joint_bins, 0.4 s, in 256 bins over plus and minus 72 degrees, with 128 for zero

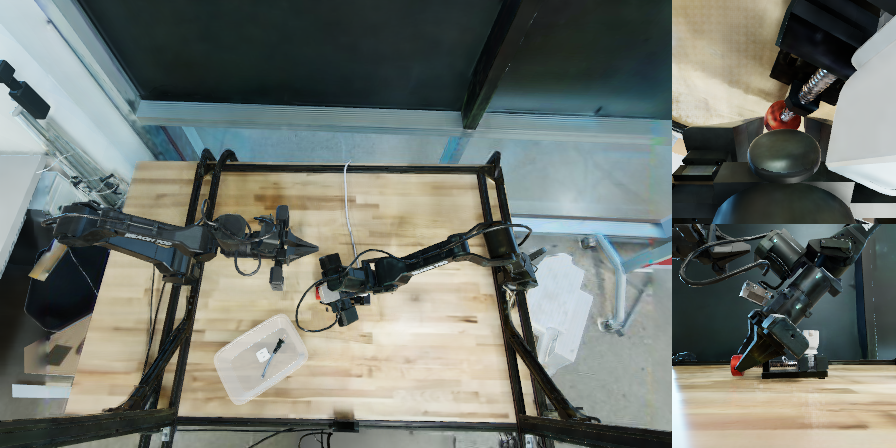R joints 7 123 75 -1 5 -20, 530 51 28, 67 0 -74, -31 90 -29, 40. Camera 482 298 1030, 1 -42 -91, -100 -2 0

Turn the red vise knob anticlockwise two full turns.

126 128 128 128 123 191 89
